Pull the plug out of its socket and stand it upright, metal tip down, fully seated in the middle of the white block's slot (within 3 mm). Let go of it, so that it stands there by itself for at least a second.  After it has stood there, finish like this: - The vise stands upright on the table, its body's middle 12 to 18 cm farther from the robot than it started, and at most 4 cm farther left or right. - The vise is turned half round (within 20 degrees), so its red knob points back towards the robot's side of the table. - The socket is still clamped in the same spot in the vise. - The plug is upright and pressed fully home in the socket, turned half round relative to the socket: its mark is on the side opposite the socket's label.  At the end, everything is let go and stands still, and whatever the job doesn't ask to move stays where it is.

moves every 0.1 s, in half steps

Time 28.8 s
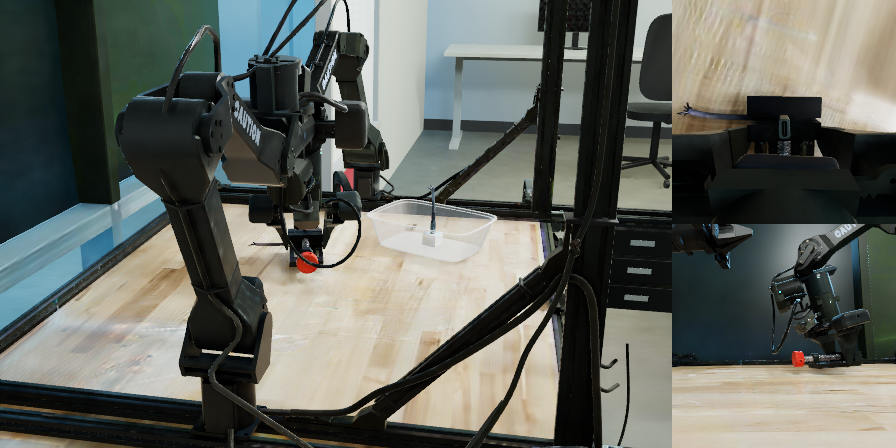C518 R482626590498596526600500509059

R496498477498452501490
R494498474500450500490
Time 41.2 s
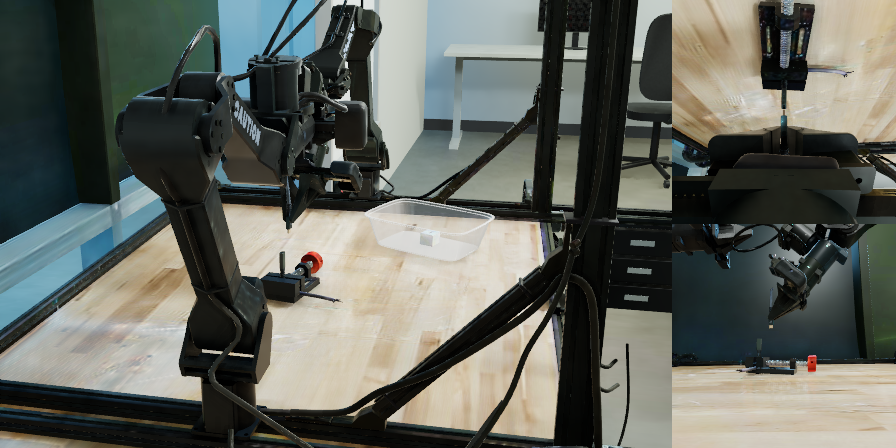C518 R476599549476575438593500464006

R489504481
R494506482
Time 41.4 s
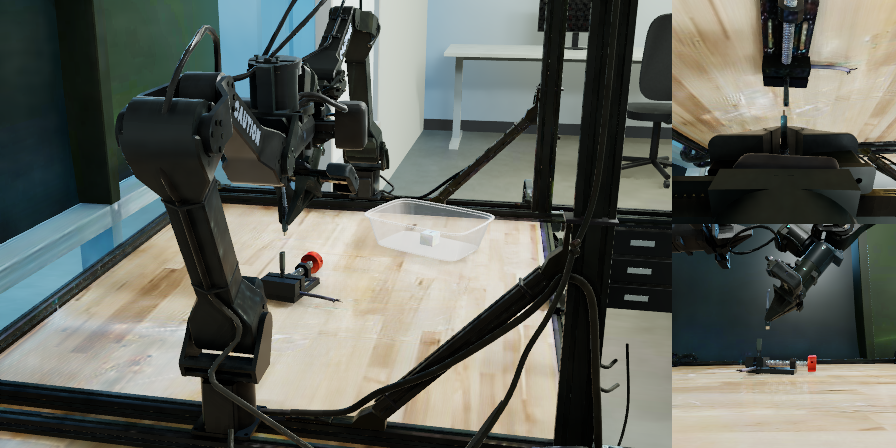C518 R475600547477575438594500465006

R497506483
R497506488
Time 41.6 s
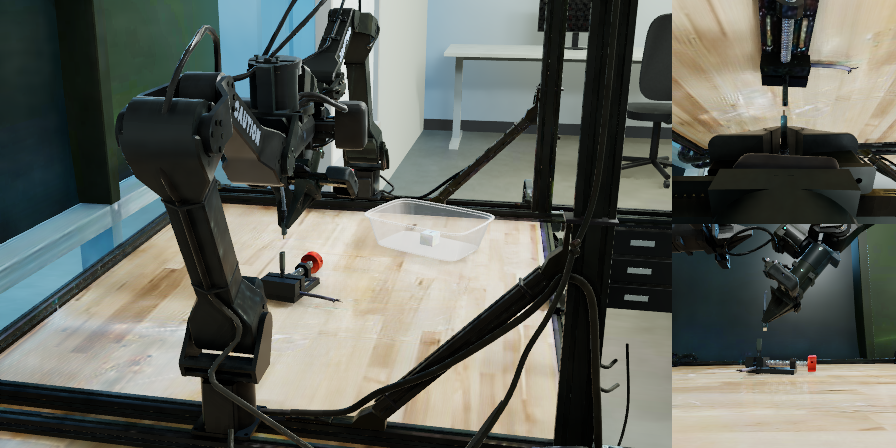C518 R474601546477575439594500465006

R497504488
R496502489
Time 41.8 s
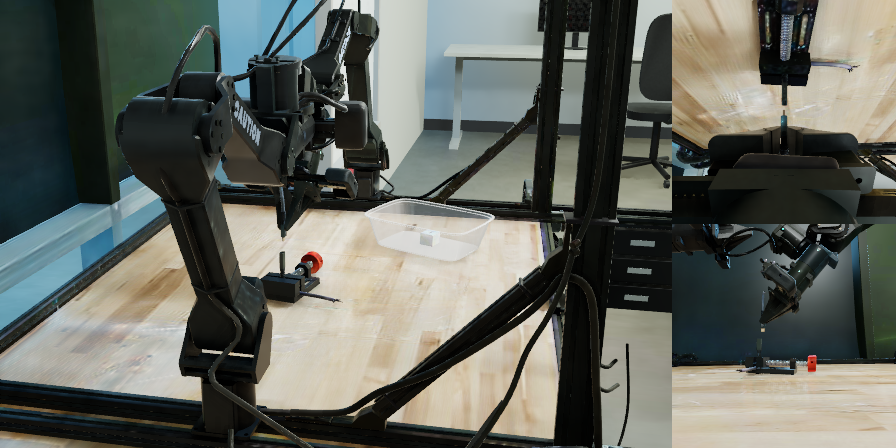C518 R474601544477575438594500465006

R498504489
R498504489
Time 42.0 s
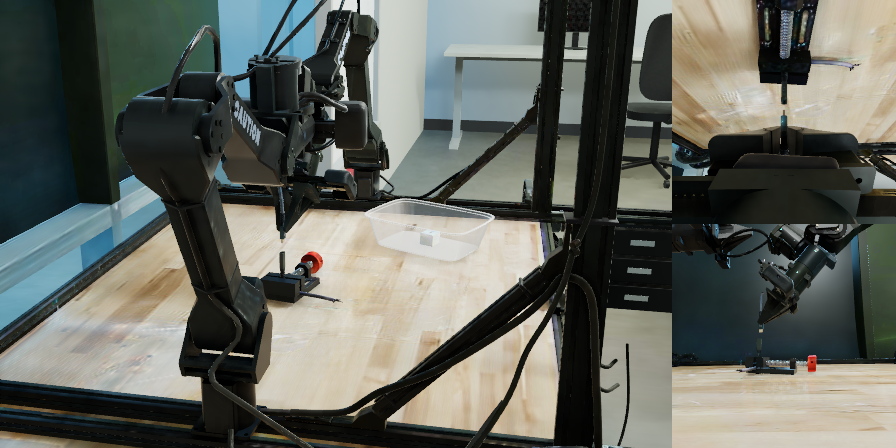C518 R474602543477575438594500465006

R497502495
R499500498
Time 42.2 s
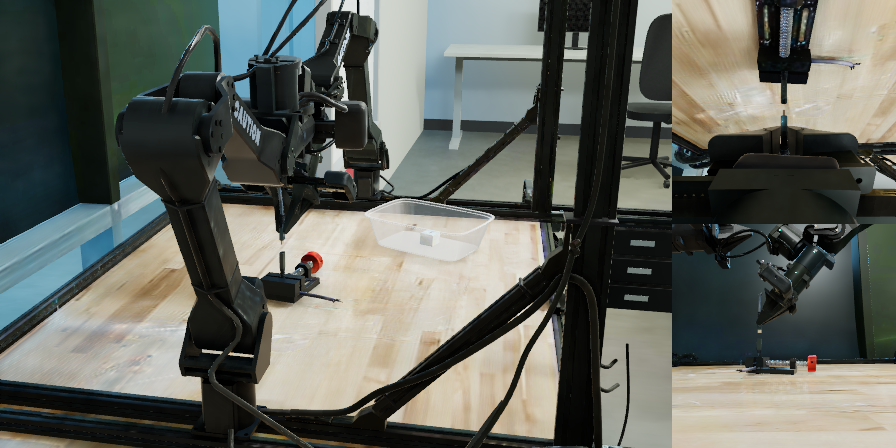C518 R474602543477575438594500465006

hold
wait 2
R499506498
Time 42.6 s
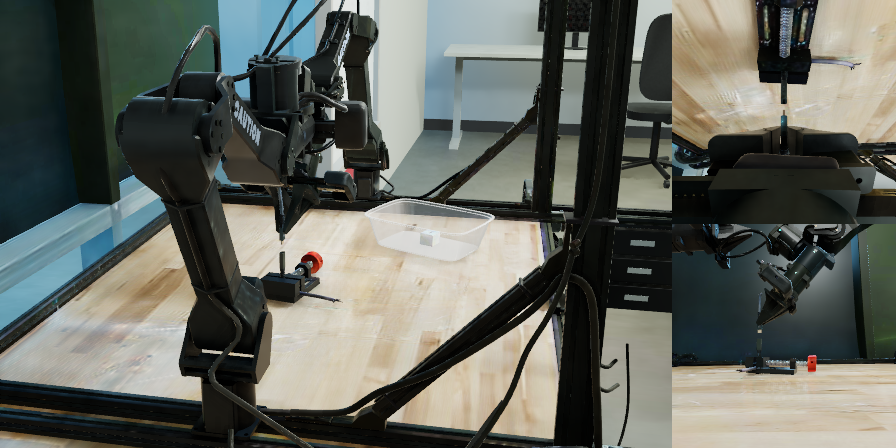C518 R474602543477575438594500465006

R499512498
R498512501
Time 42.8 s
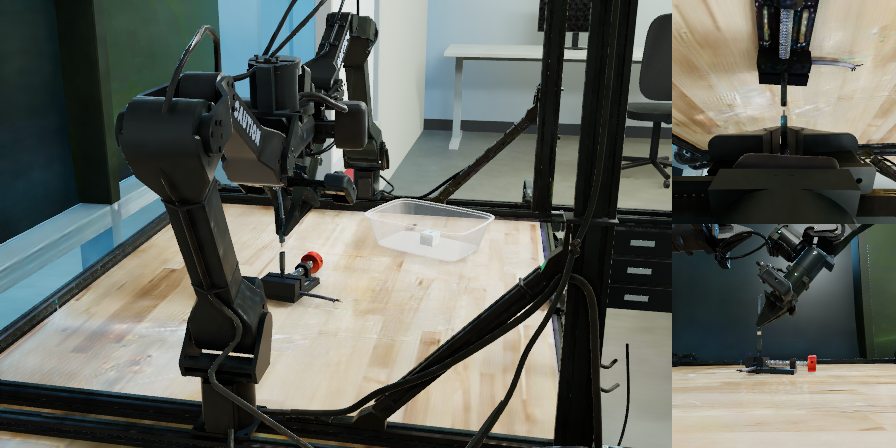C518 R474603543477575438594500465006

R500506500
R500506500
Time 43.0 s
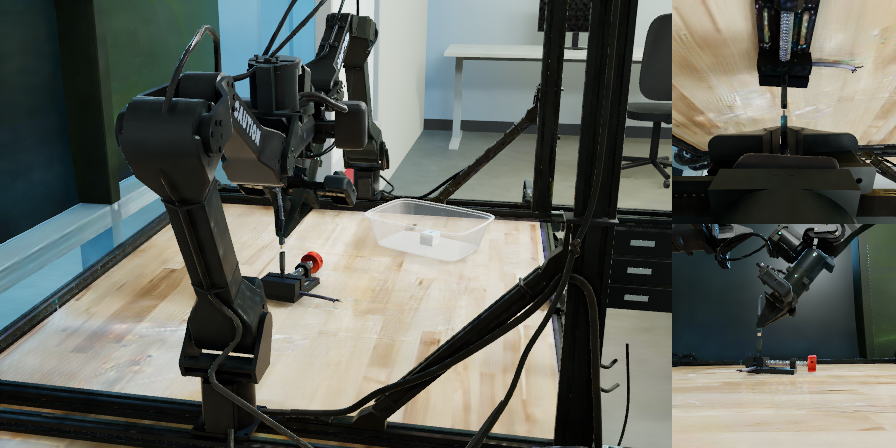C518 R474604543477575438594500465006

R500512500
R500512500
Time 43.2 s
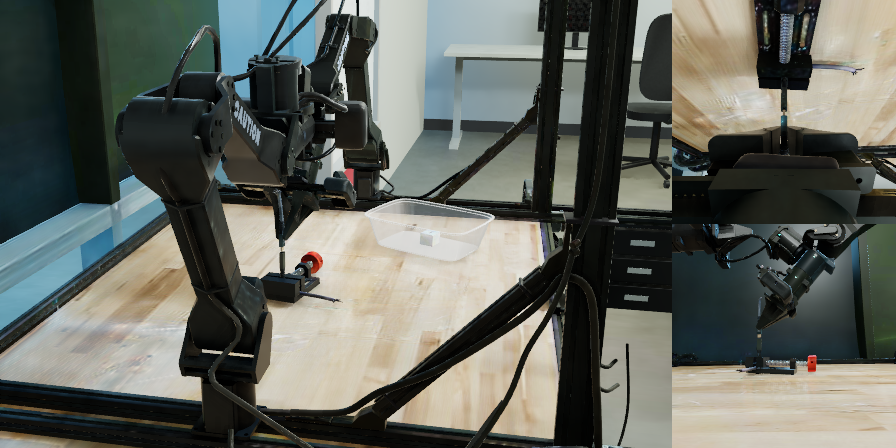C518 R474605543477575438594500465006

R500512500
R500512500
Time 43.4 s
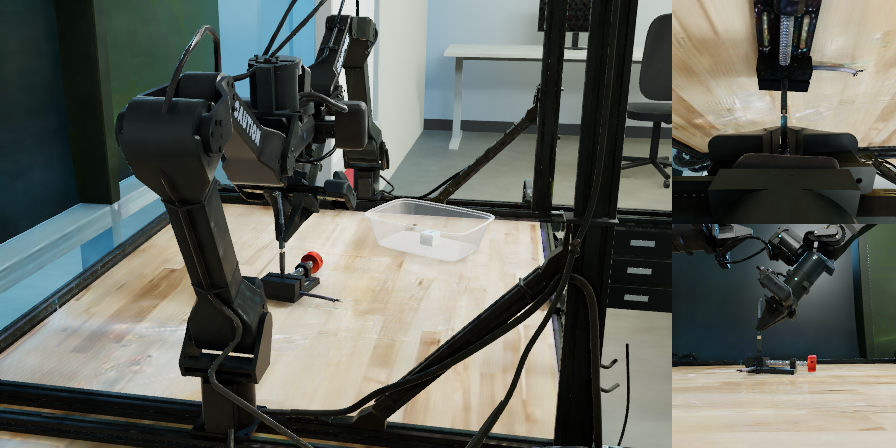C518 R474605543477575438594500465006

R501512502
R501514502
